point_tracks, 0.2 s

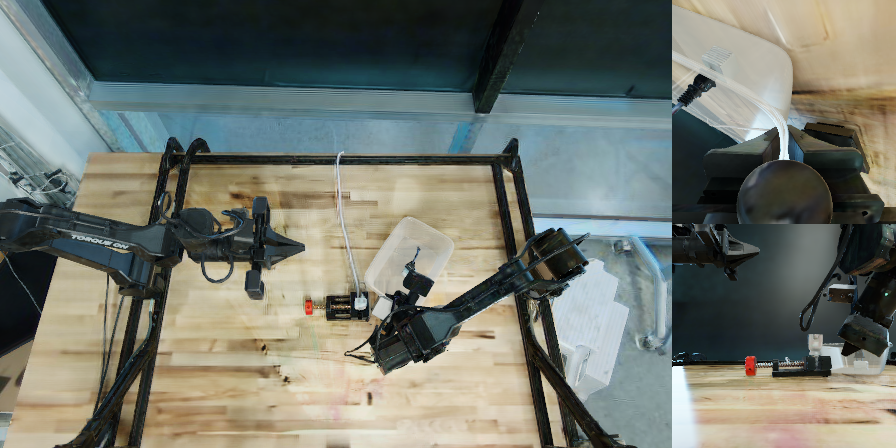R 121 171 999, -29 -28 92, -48 87 11, 5. Camera 1023, 1 -43 -90
0: (411.8, 323.8, 0.889)
1: (391.1, 293.7, 0.998)
2: (385.9, 302.8, 1.000)

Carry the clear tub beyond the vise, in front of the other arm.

0: (413.0, 322.2, 0.876)
1: (391.3, 292.8, 0.984)
2: (387.0, 300.3, 0.987)
